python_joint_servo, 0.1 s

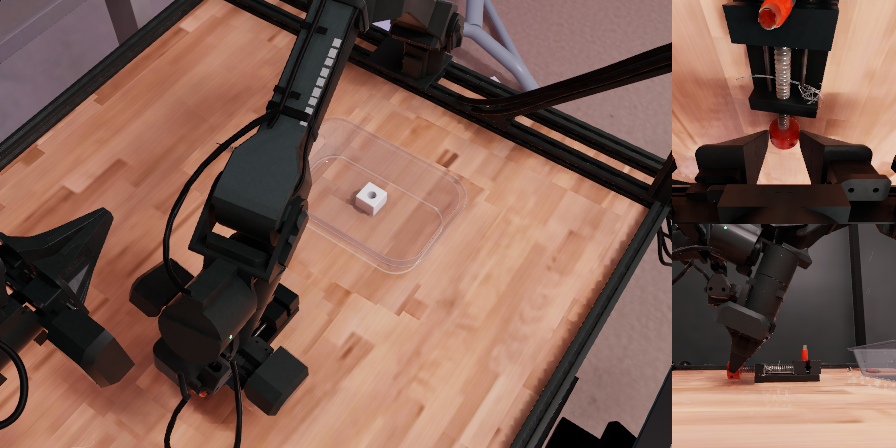R joints 10 133 106 -40 14 7, 532 52 29, 40 -18 -90, 3 98 -19, 32. Camera 690 336 740, -46 -32 -83, -57 82 0
arm.servo_j([0.178, 2.324, 1.844, -0.702, 0.250, 0.117])
arm.gripper.move(0.032)

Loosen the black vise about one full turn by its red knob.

arm.servo_j([0.044, 2.270, 1.741, -0.593, -0.142, 0.119])
arm.gripper.move(0.021)
